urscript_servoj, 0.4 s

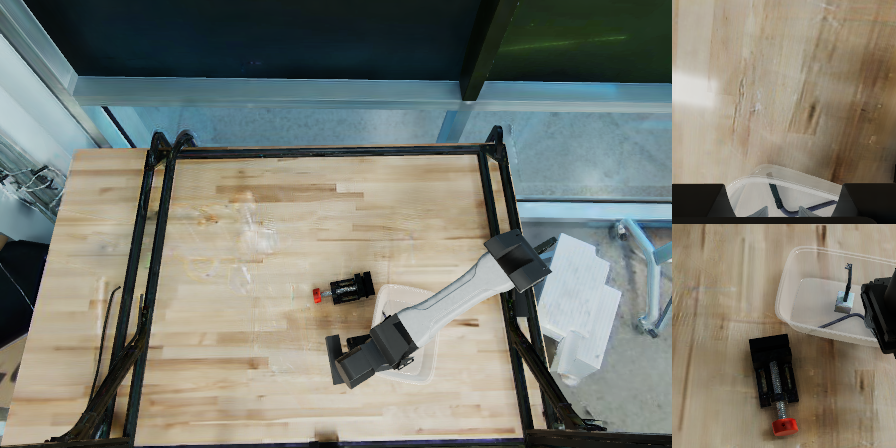R joints 30 119 94 -59 7 19, 331 180 54, 14 -7 -99, 18 -98 9, 26. Camera 446 319 1074, -1 -40 -92, -100 1 0
servoj([0.5185, 2.0836, 1.6328, -1.0295, 0.1268, 0.3278])
rq_move(164)

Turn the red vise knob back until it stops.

servoj([0.4154, 1.9903, 1.6845, -1.0338, 0.0237, 0.2211])
rq_move(135)
